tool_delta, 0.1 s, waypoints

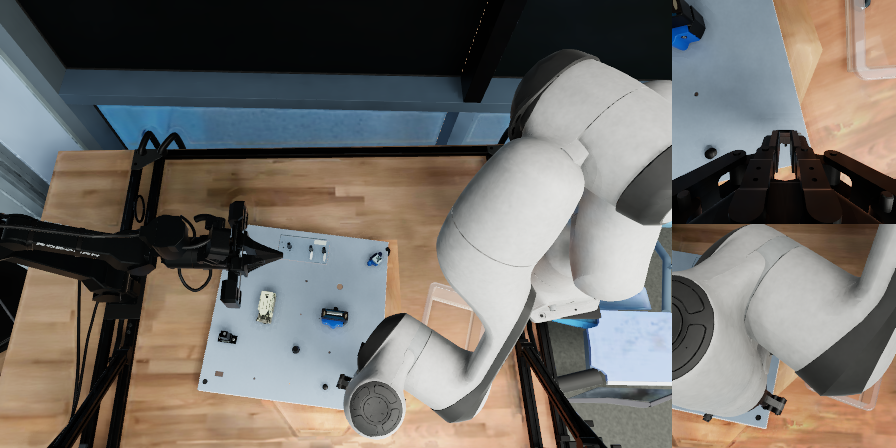R 76 982 70, 6 99 14, 94 0 -35, 10. Camera 1070, 1 92 40, 100 -1 0

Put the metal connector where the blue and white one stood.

R487485513501501500490
